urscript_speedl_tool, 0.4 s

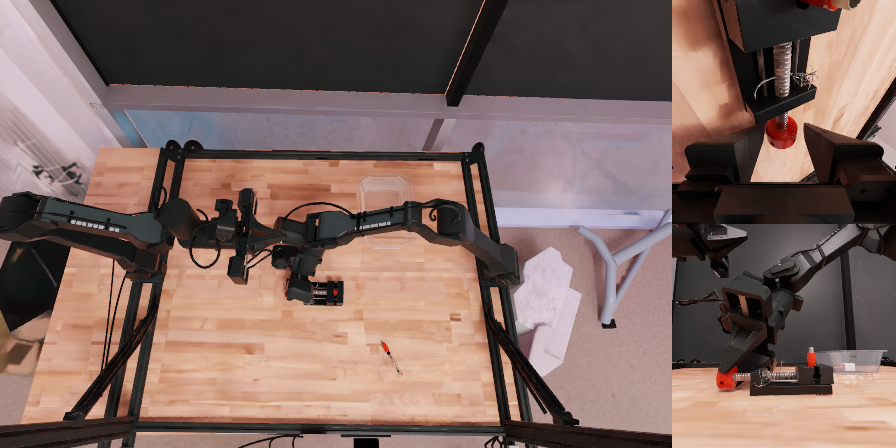R -67 993 257, -38 78 -50, -1 -55 -84, 41. Camera 1017, 4 91 41, 100 -5 0

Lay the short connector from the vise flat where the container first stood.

speedl(in_tool([0.007, 0.005, -0.018, 0.00, 0.00, 0.00]), a=5)
rq_move(131)
